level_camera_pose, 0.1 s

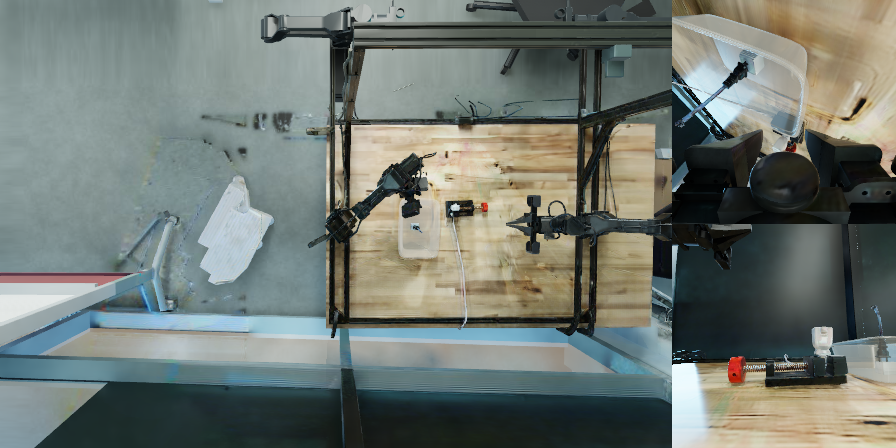R 292 1915 -4, 58 71 -40, 1 48 87, 46. Camera 2009, 0 100 -5, 100 0 0
R573979249558571460501548587046

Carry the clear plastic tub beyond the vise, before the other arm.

R574979250558571460501549587046
